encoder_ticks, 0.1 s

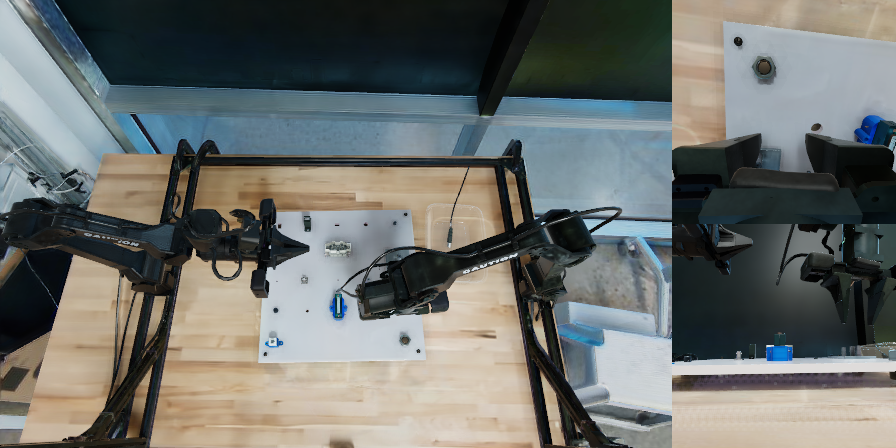R joints 13 104 81 -62 4 96, 347 67 96, 7 -4 -100, 99 12 6, 42. Camera 474 299 1033, 1 -43 -90, -100 0 -1
2191,3236,2971,1339,2094,3138,42

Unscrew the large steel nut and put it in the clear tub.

2219,3243,2977,1325,2084,3273,42
